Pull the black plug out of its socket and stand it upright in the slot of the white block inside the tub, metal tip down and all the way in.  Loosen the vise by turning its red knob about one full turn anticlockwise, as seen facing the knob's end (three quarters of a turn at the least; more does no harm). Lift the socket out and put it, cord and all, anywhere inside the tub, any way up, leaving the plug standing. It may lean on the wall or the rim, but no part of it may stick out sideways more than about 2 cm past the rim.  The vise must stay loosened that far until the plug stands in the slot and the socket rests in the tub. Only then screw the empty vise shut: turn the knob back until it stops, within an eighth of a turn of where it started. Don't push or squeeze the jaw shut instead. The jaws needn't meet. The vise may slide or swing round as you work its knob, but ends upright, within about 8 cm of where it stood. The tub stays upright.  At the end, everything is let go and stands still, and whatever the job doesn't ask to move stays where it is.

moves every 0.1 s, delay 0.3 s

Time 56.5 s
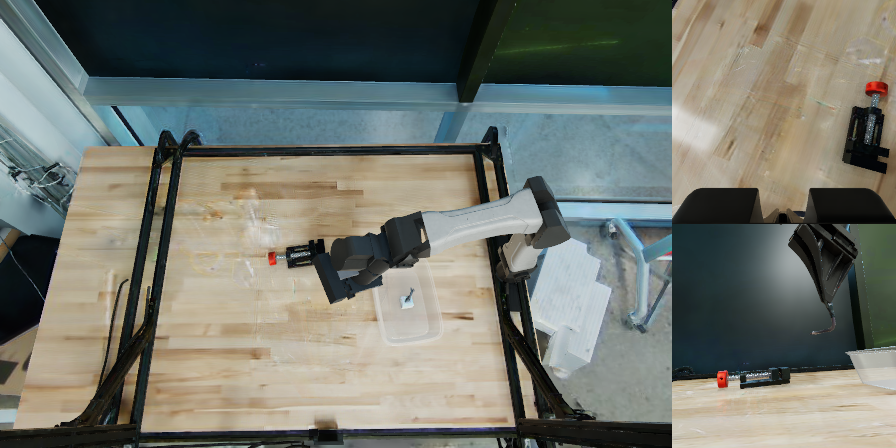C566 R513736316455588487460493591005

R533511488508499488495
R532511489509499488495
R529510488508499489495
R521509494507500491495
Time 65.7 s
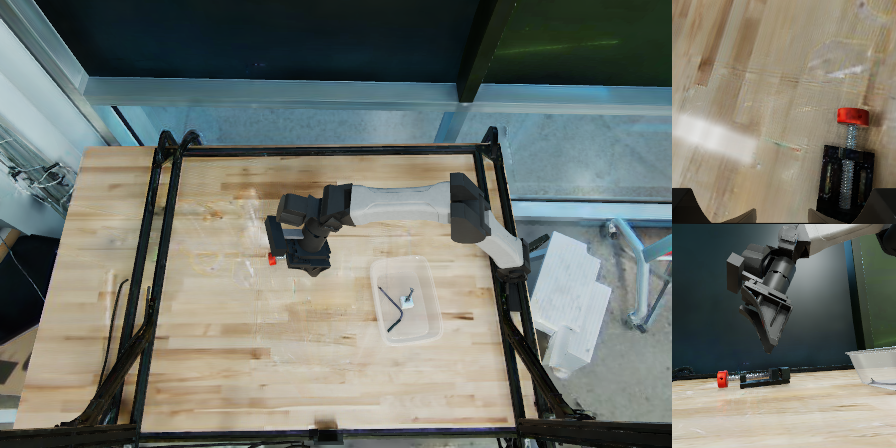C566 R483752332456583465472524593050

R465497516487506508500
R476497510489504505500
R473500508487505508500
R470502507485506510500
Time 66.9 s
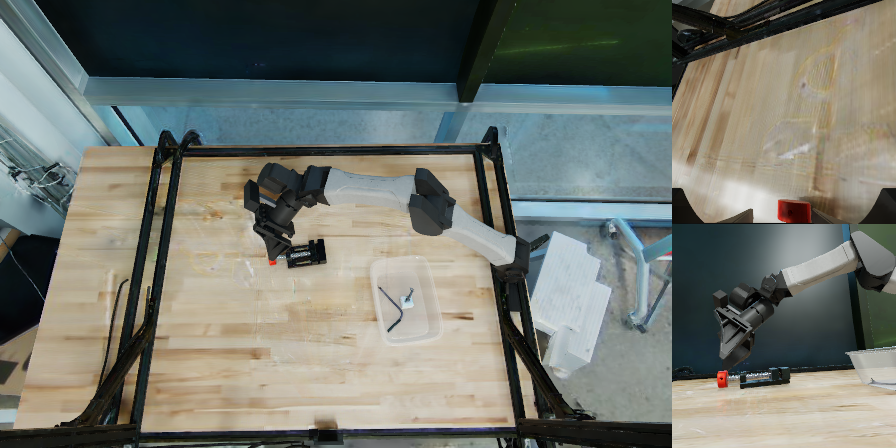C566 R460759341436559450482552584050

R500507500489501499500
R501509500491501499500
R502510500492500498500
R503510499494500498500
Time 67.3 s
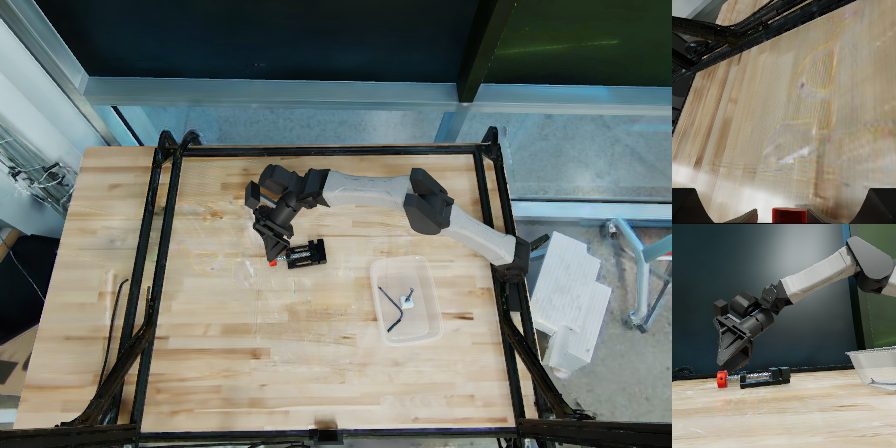C566 R458760340435553446484559579042

R503510499496500498500
R502507500
R502505500
R502505500
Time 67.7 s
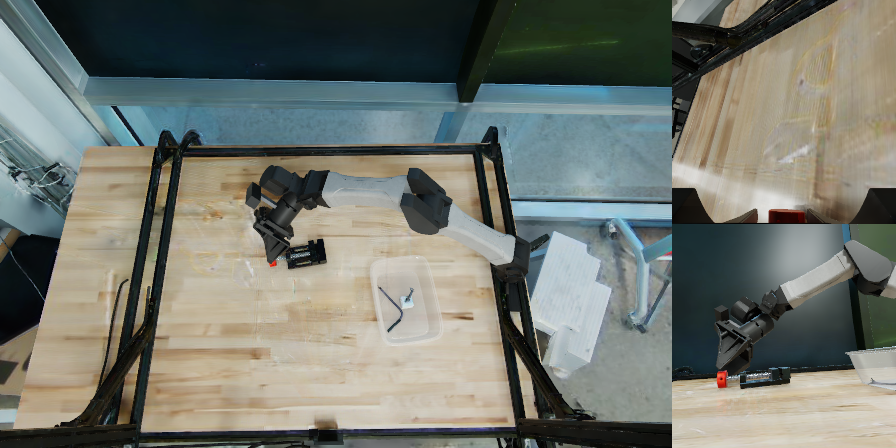C566 R459762339435552444485563576042

R502505500
R502504500
R502503500
R502503500
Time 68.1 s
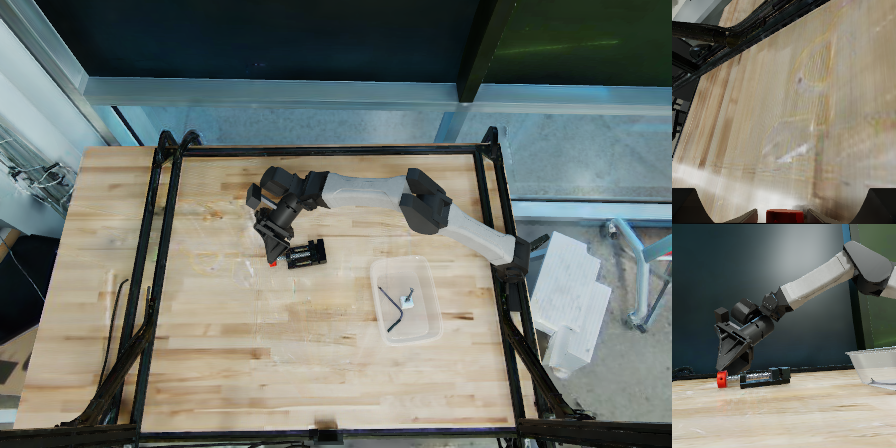C566 R459763339435552444486564576042

R502503501
R501501502
R500501502
R500501502
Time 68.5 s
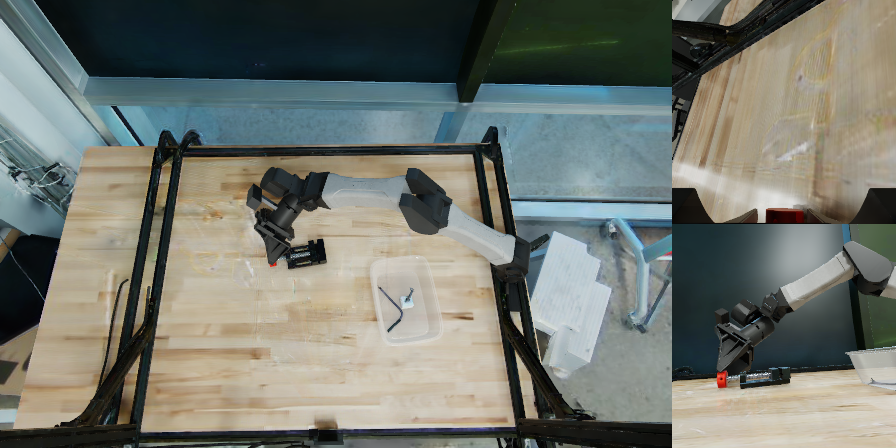C566 R459763339435551443485564575042

R500501502
hold
hold
hold
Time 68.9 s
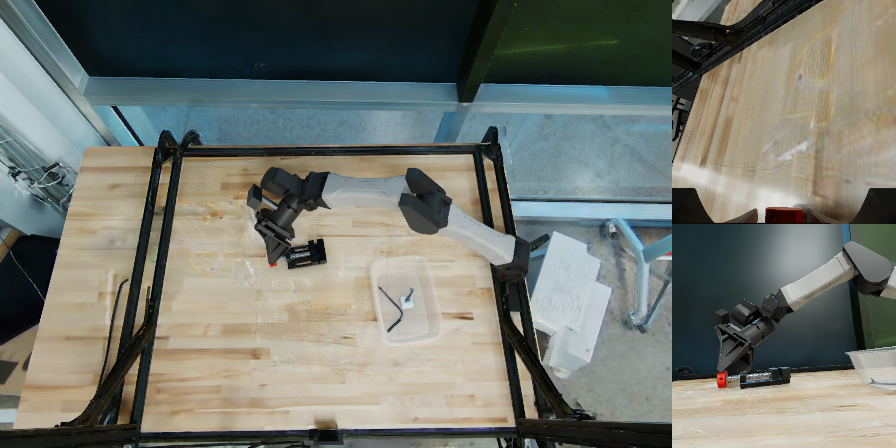C566 R459764339435551443486565575042

hold
R500500499
R500501498
R500501498500500500475
R500501498500500500475
R500501498500500500486
R500501499500500500487
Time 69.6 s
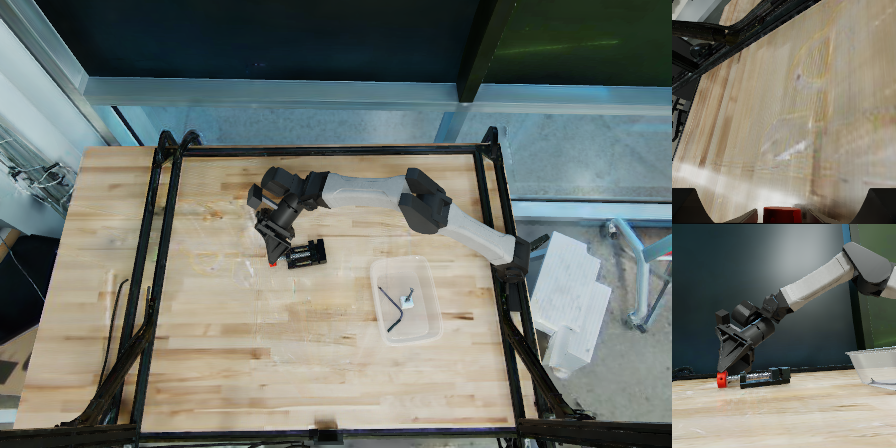C566 R459764339435551443486565575033

R500501499501500500487
R500501499501500500487
hold
R500501500503500501490
R500501501507500501490
R500501502512500502490
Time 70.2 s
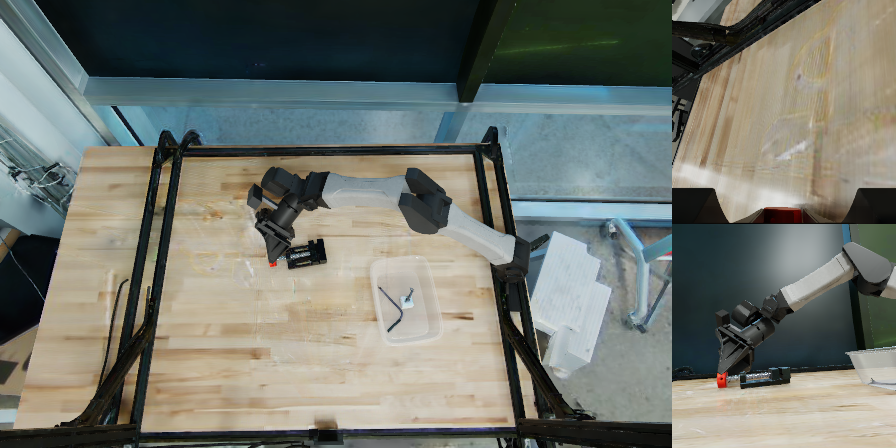C566 R459764339435551443486565574031

R500500505519500503490
R498499507526500505490
R498498507530500506490
R497497508533501506490
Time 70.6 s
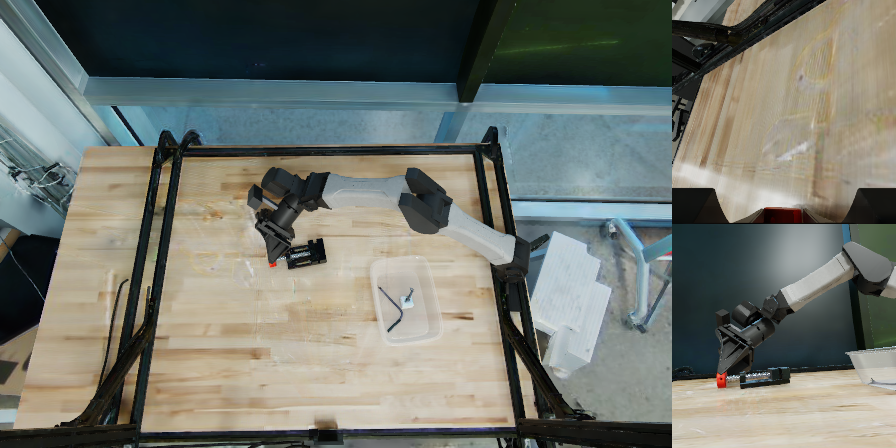C566 R459764339435551444484562576031

R497497508534501507490
R497496509534502507490
R497496509534502507490
R497495509534503507490
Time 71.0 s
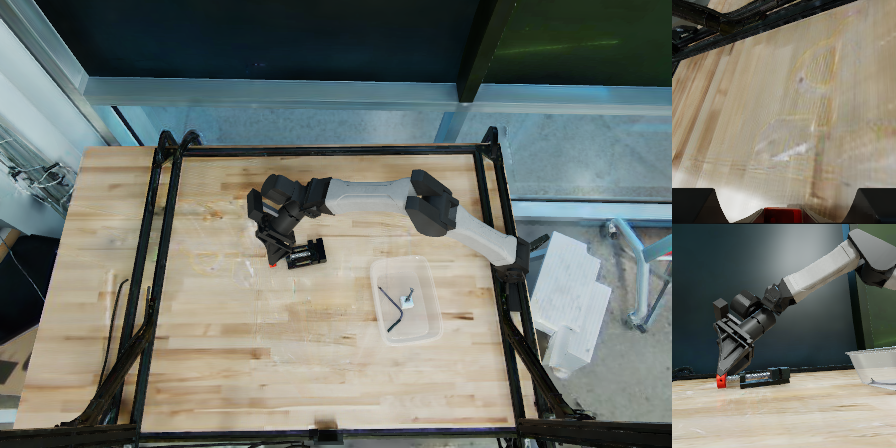C566 R459764339432560457480541589031

R497494509533503507490
R497494509533503507490
R497493509532503507490
R498493509532503507490
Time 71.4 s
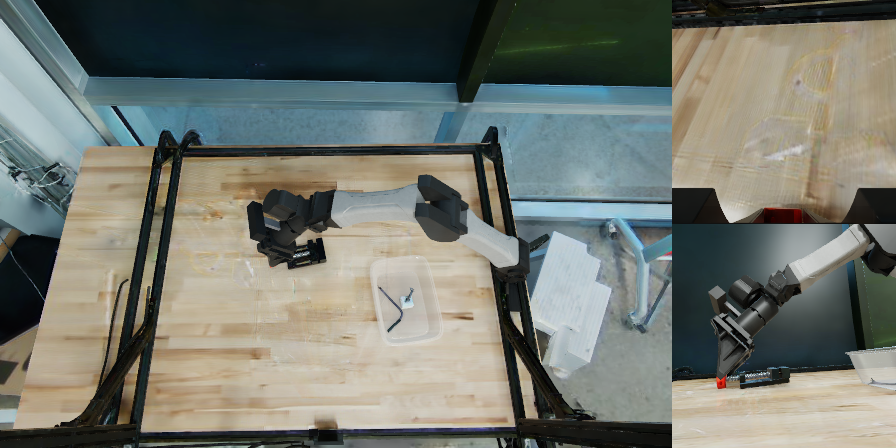C566 R459765339428566476478511597031

R498492509532503507490
R499492508531503506490
R500492508531503506490
R501492507531502506490
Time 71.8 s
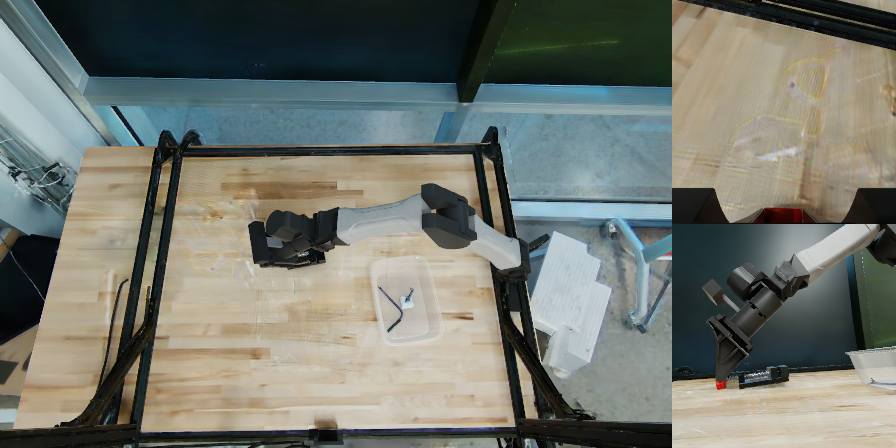C566 R458766340424565496479481596031

R502493507530502506490
R502493506530502505490
R502493506529502505490
R502494505529502504490
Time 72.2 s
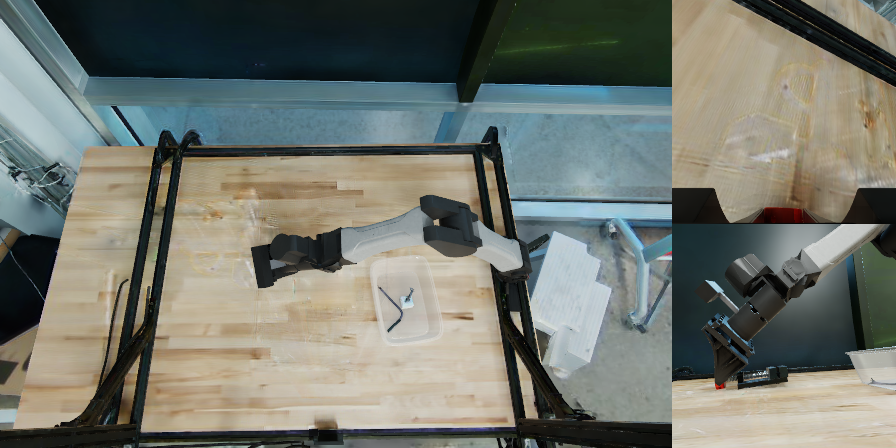C566 R458766341420558515482453586031

R502494506530503505490
R501494506530503506490
R501494505527503505490
R501495504524503504490
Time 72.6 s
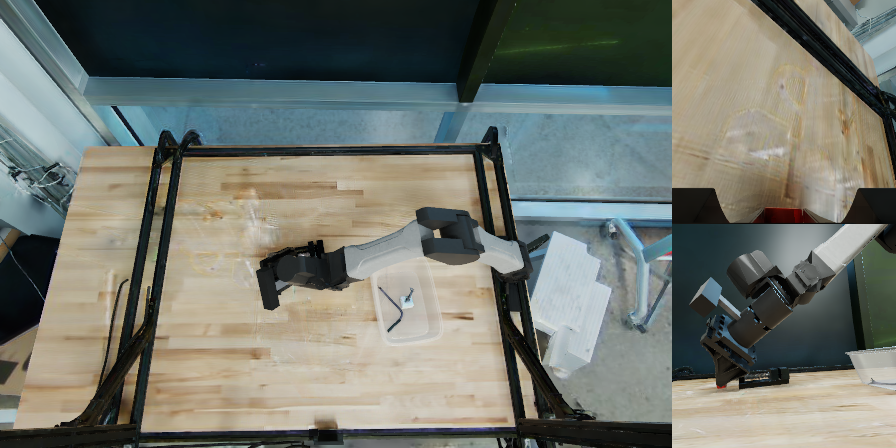C566 R458766342417548529484431571031

R501496503516503503514
R501496502510502502511
R501497500502502500510
R502502496496500496500
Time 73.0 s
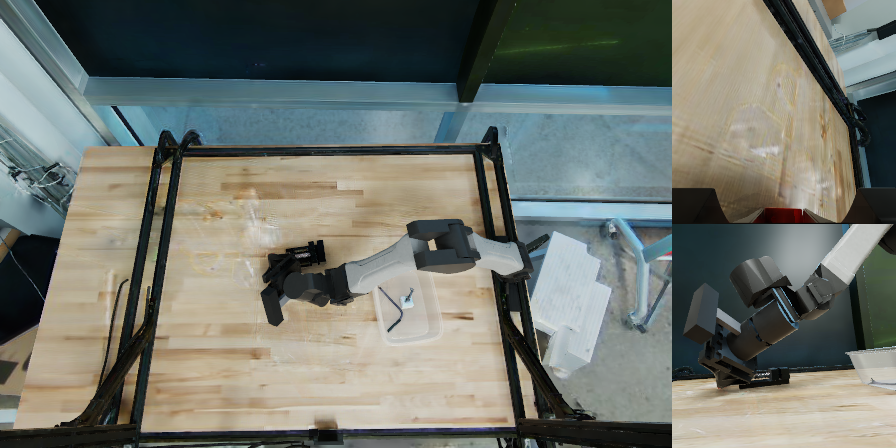C566 R458765342416537539487416552032

R503501494489500495505
R504500492483500493505
R505498490477499491508
R505496487472497490506
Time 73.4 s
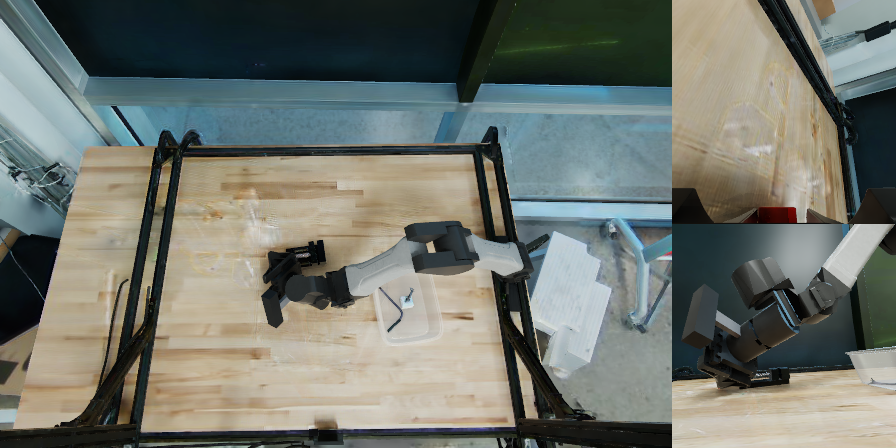C566 R458764343416535541491415552042

R504495486469496490507
R504494485468496490500
R503493488467496491500
R504493488467496491500
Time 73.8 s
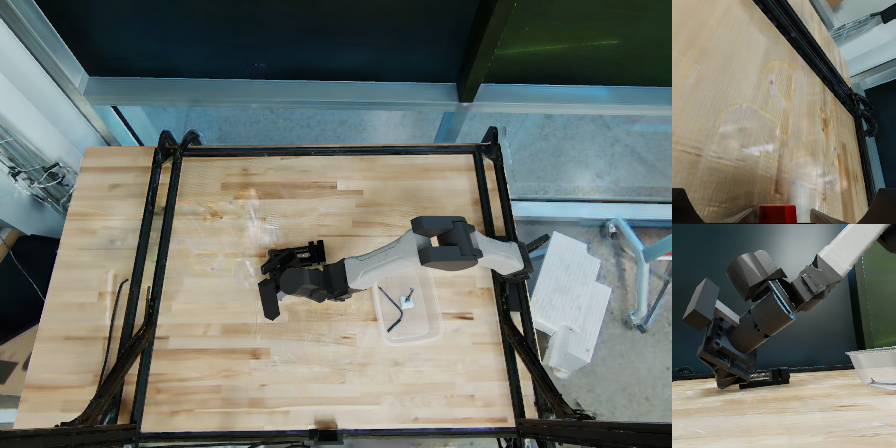C566 R459765342418547534488428568050

R504491488467496492500
R505490487467496492500
R505488487467496492500
R504486489467497493500
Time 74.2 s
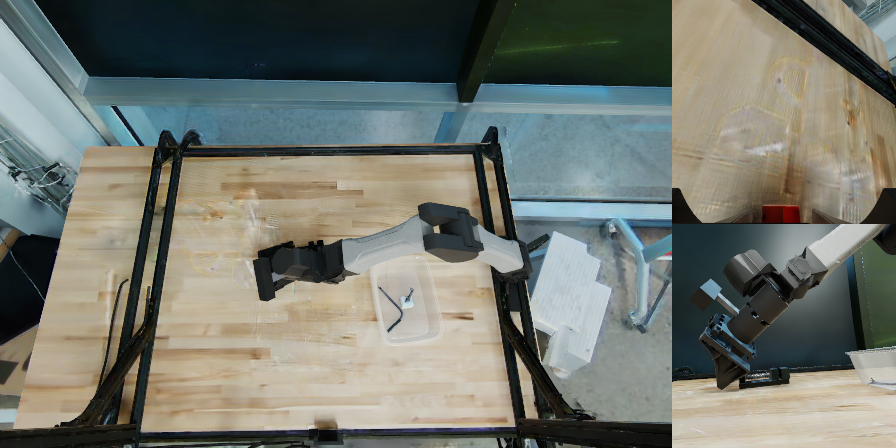C566 R459766342422560519484451586051

R502484492467498494500
R501485494468498495500
R502489494468498494500
R503495493468498492500
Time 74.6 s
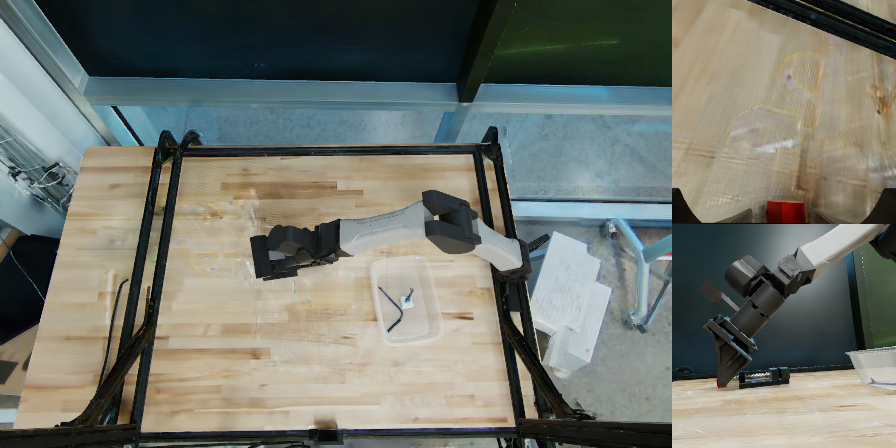C566 R460765341426567500481479596052

R504499493468498491500
R505498492468497491500
R505496493468497492500
R504493493468498493500
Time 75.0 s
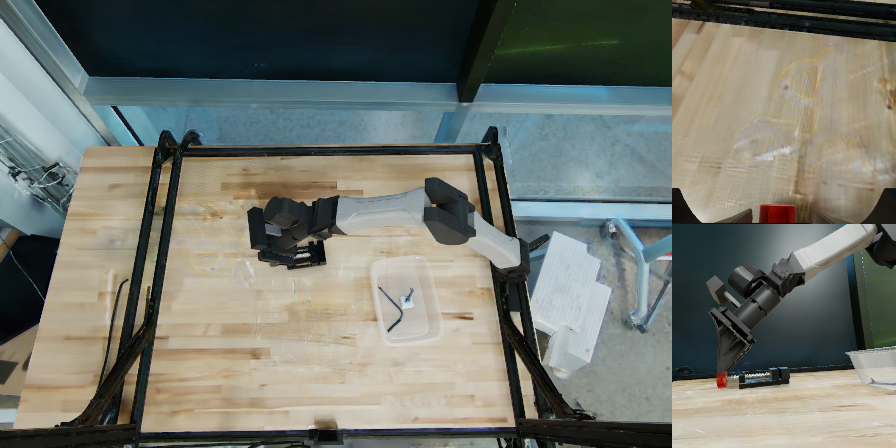C566 R459762341428567481482508598052

R503492493468498494500
R502492492469498495500
R502494492471498496490
R501495492473498496490
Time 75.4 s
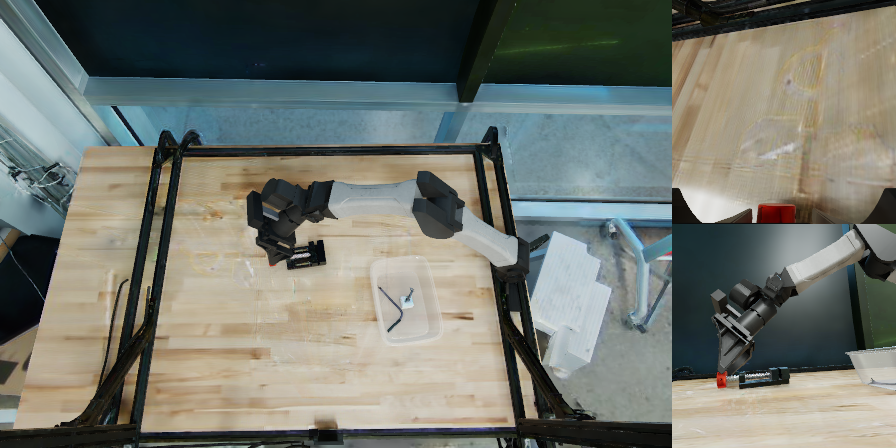C566 R459763342432563463483536592052

R501495491479498497494
R500498495486499498505
R500497495491500499500
R500498495494499500500
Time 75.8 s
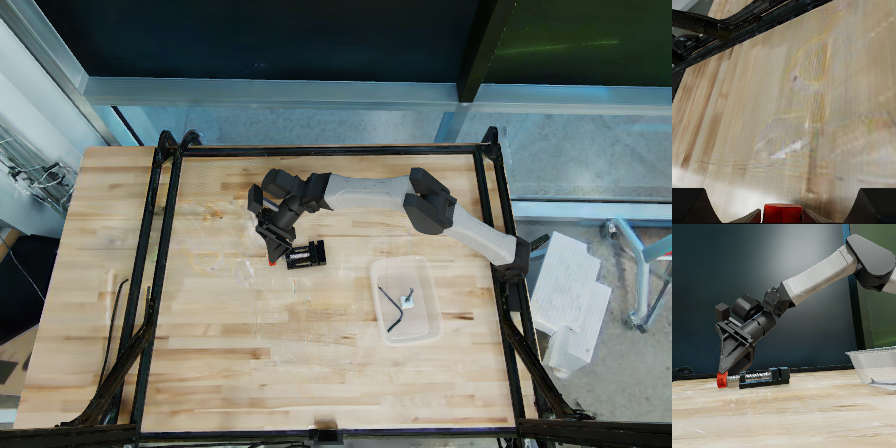C566 R459764340435555448485558580043

R500498495496499500500
R500499496497499500500
R501499496497499500500
R501499496
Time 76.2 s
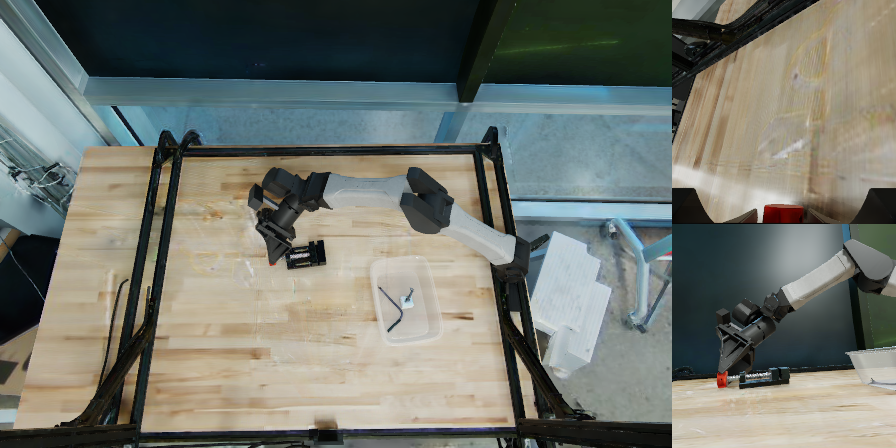C566 R459764339435552445486563577042

R501499497
R501499497
R501499497
R500499498
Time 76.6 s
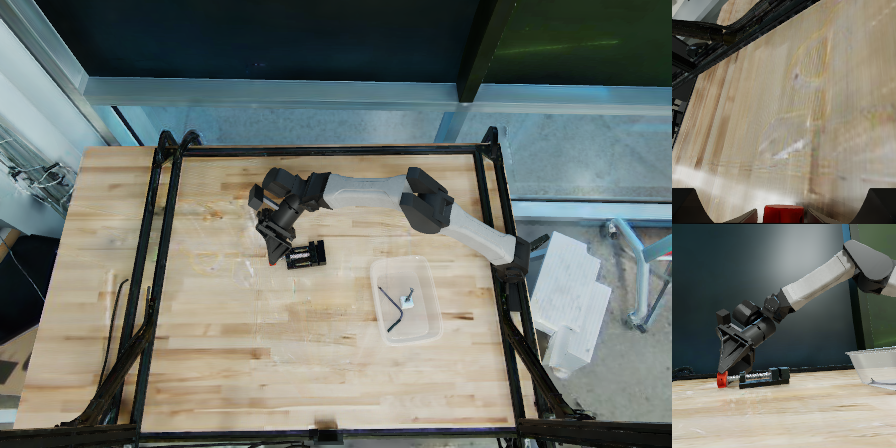C566 R459764339435552445486563576042

R500500498
hold
hold
hold
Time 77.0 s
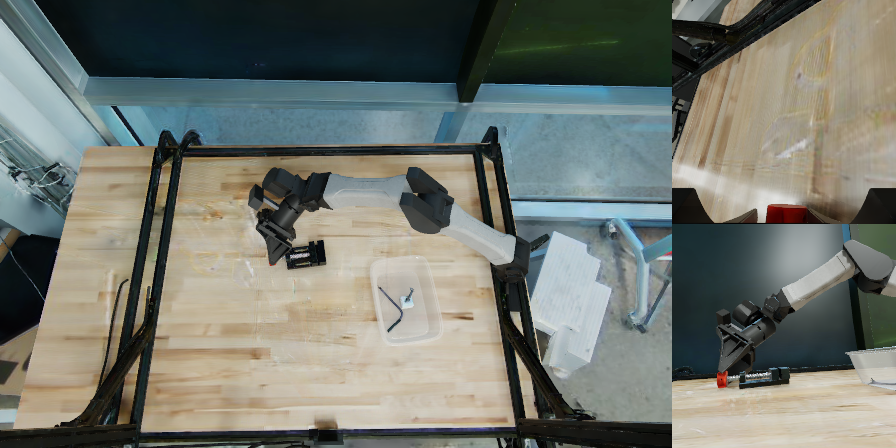C566 R460764339435551444486565575042

hold
R499499501500500500475
R499499501500500500475
R499498501501500500485
R499498501501500500487
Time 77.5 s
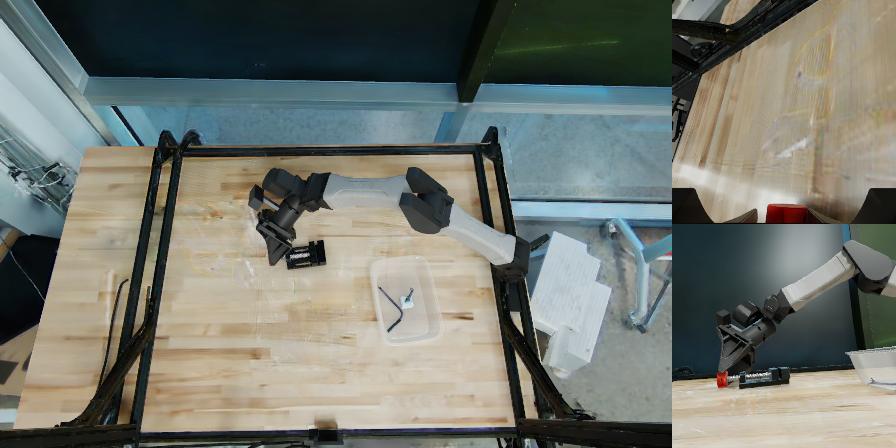C566 R460764339435551443486565575033

R499498501501500500487
R499498502501500501487
R499498502502500501490
R498498502503501501490
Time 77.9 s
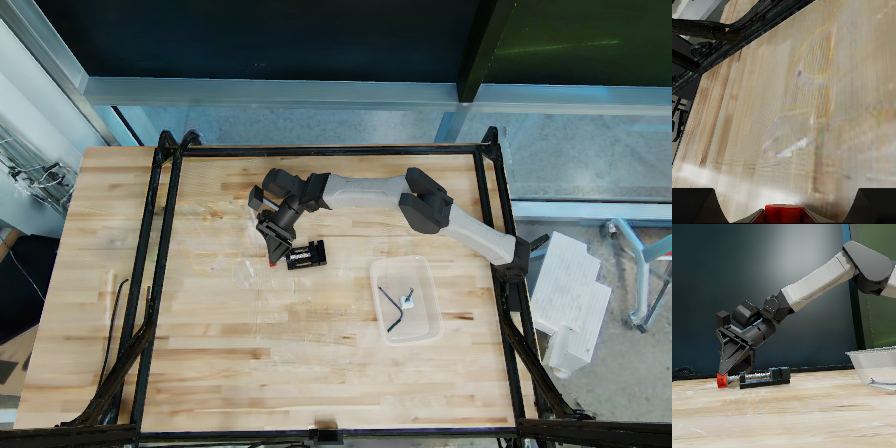C566 R460764338436551443486566574031

R498497503508501502490
R497497504512501503490
R497497507519502505490
R496497508526502506490
R497496509531503507490
R497496510532503508490
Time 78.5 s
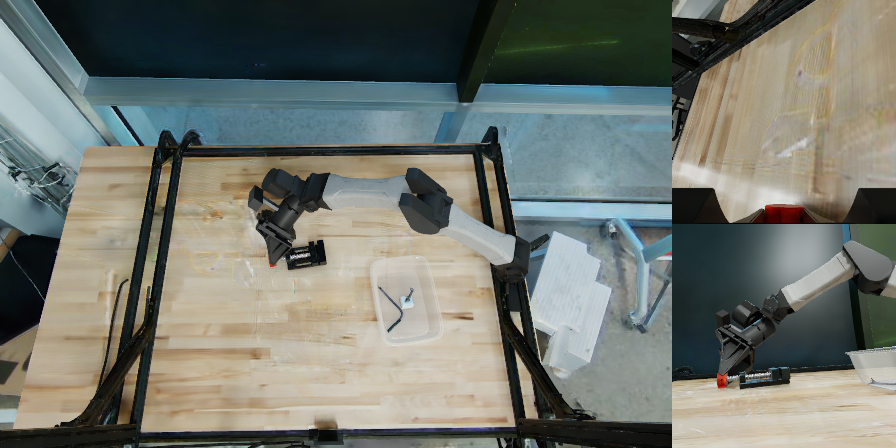C566 R460764338435552444485563577031

R497495510533503508490
R497495510533504508490
R497494510533504508490
R497493510533504508490
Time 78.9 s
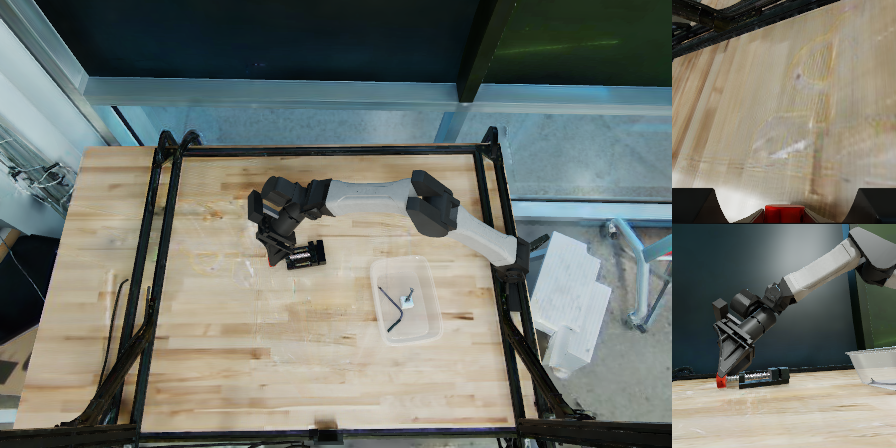C566 R459765339433562460482539590031

R497493510532504508490
R497492510532504508490
R498492509532503508490
R498492509531503508490
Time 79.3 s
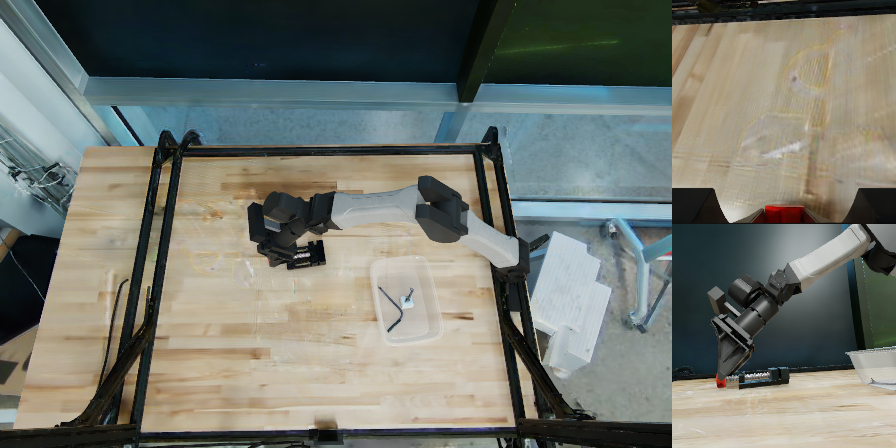C566 R459766340429567479481510598031

R499492509531503508490
R499492508531503508490
R500492508530503507490
R501493507530503507490
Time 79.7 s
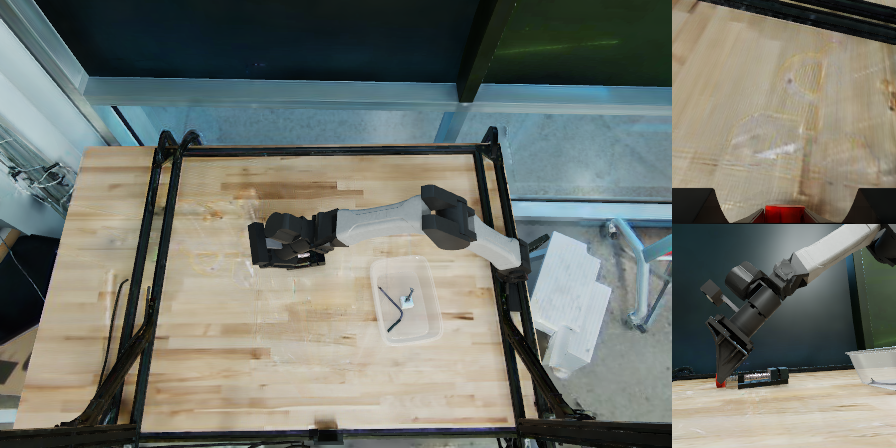C566 R459766340425567499481481596031

R502493507529503507490
R503493506529503507490
R503493506529503507490
R503492505530503507490
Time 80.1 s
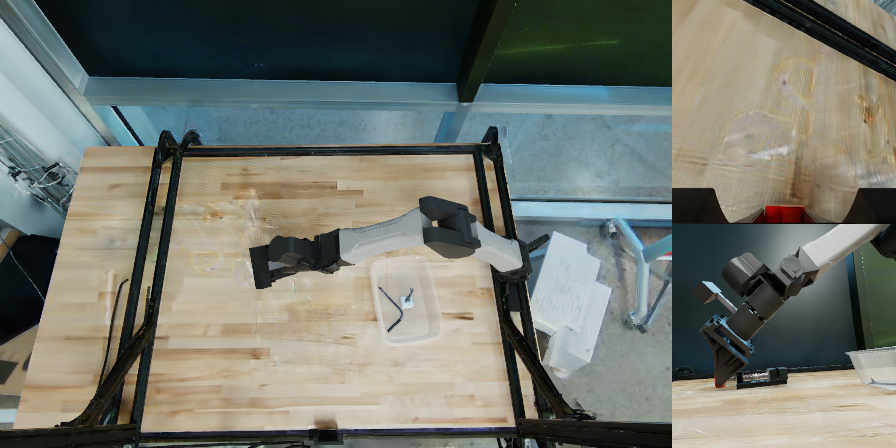C566 R458766341422560518483452586031

R501492505530503508490
R501492506530504508490
R501492506527503508490
R502493504524503508490
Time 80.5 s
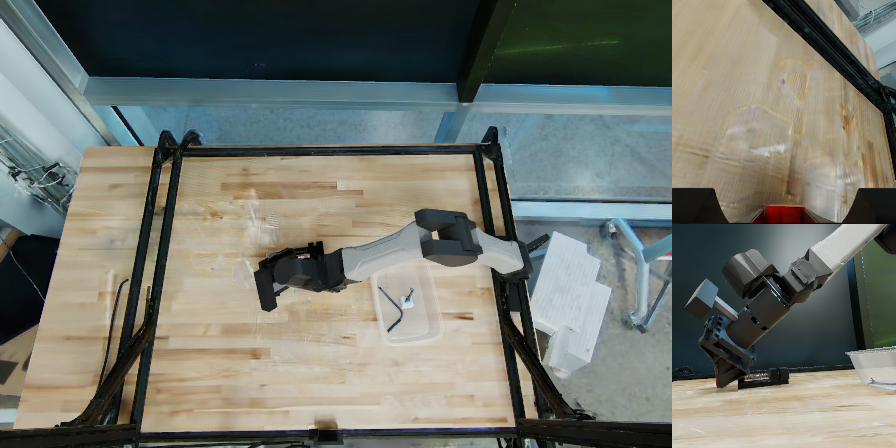C566 R459766342420550532484430570031

R502494504517502507514
R502495504512502506511
R502496503504502504509
R502503498498500500500
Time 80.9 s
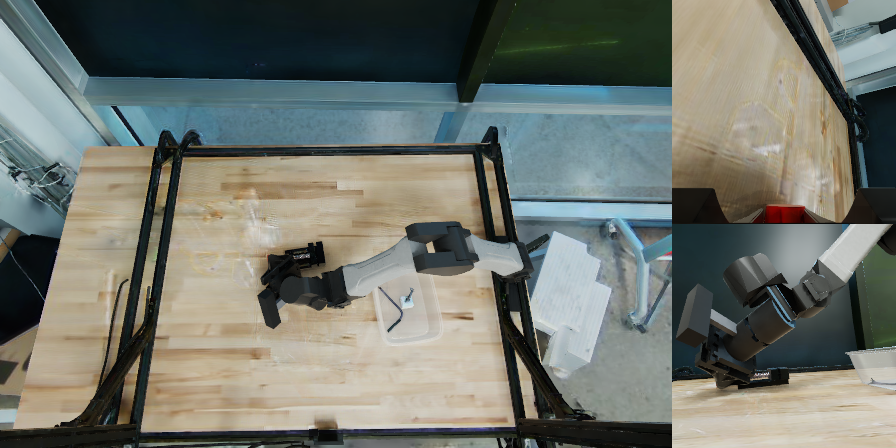C566 R459765342418538543487414550032

R503501498491501499505
R504501496485501497506
R504499493477501495509
R504498489472499494506
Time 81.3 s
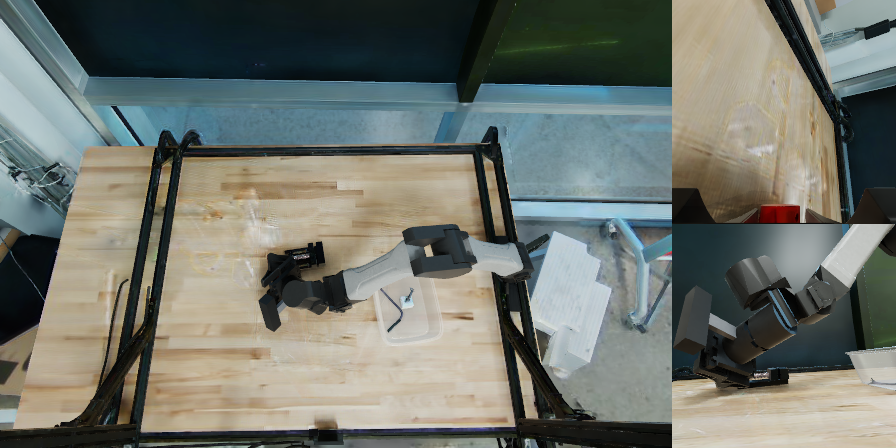C566 R458764342418534545490413548041

R505496487468497494508
R505495485466496494505
R505494485465496495500
R505494485466497495500
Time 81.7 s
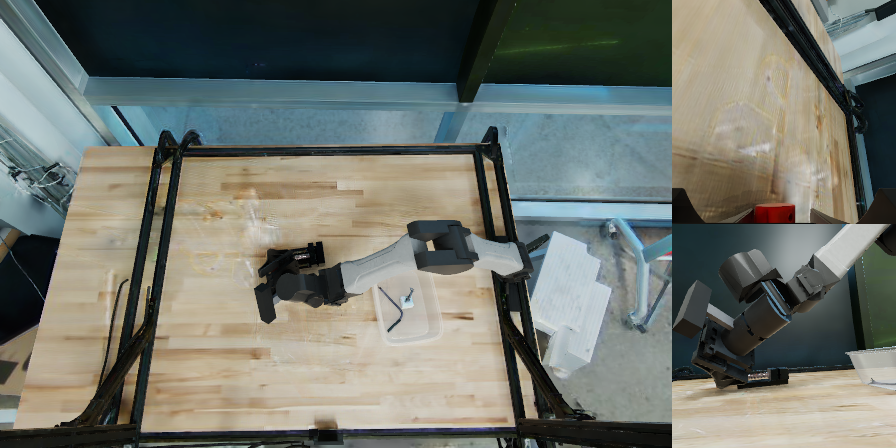C566 R458764344421545541489423563050

R505493487466497495500
R505491492466498495500
R505490495466499495500
R506488494467499495500
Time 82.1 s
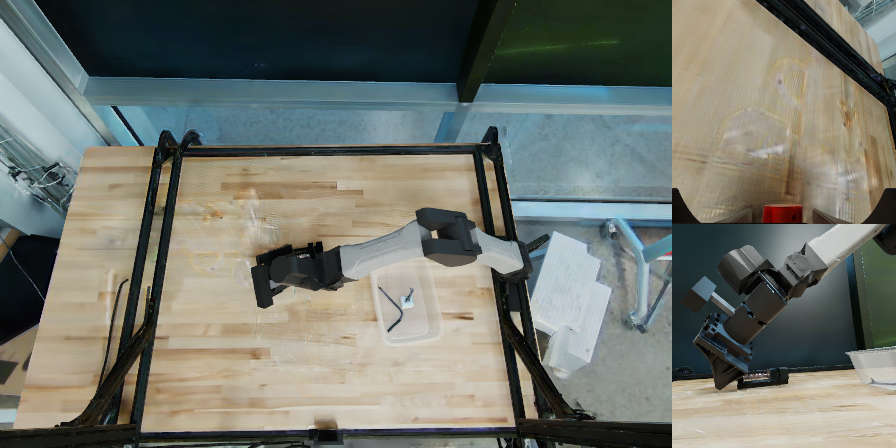C566 R459766340423559524485445582053

R505486493467499496500
R504487493467499496500
R504489493467499496500
R504492494467499496500
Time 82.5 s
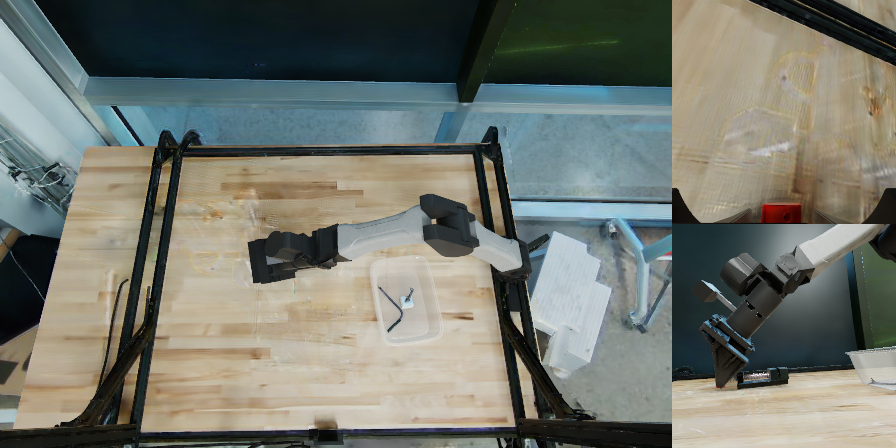C566 R459766341426567506483473595053

R505497494468499494500
R507504494468499492500
R508507494467498492500
R509506493467498492500
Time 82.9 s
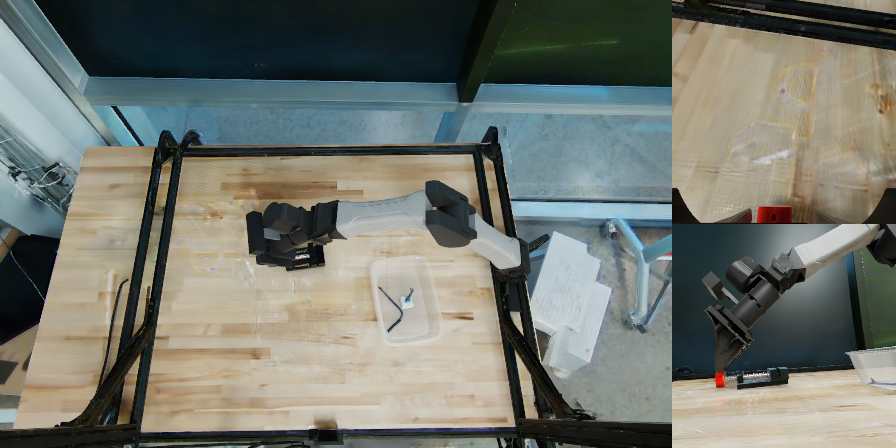C566 R458760342426566487484501599053

R508504493467498492500
R506500493467499493500
R504499492468499494500
R504500492468499495500
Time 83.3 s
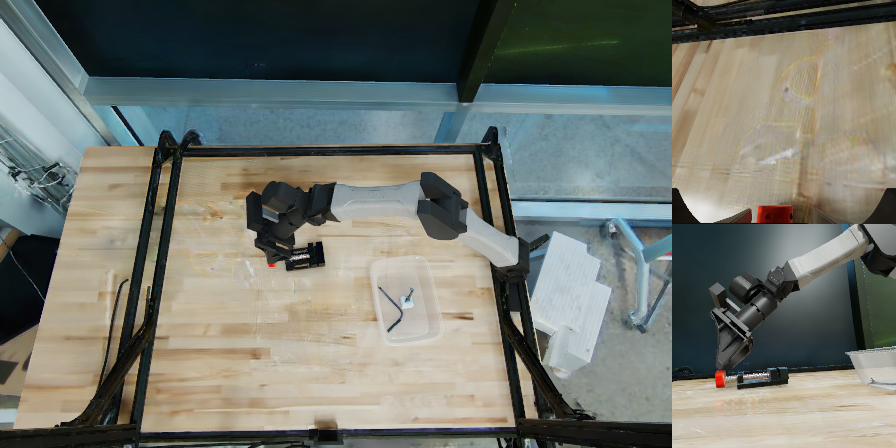C566 R458761342430564469485530594053

R504502491470498495489
R504504492473498496489
R502500493480499498494
R502501494486500498500
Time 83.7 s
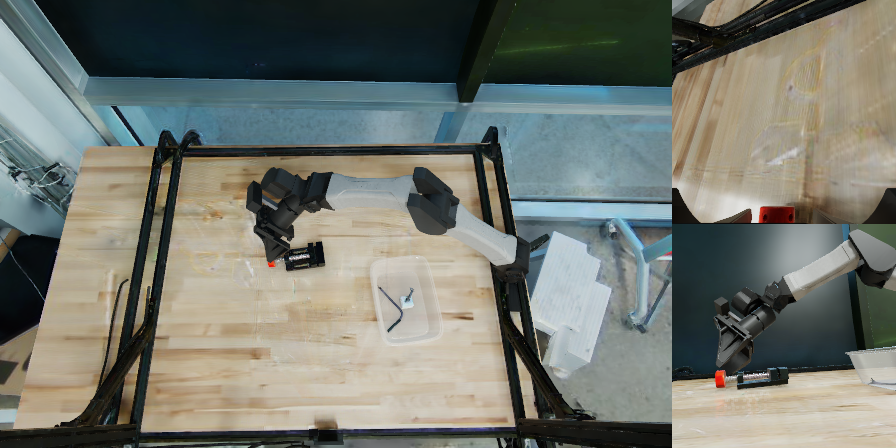C566 R458762341432556452487555582048

R501501494489500499500
R500501495492500500500
R501505496494500500500
R503507497496500499500
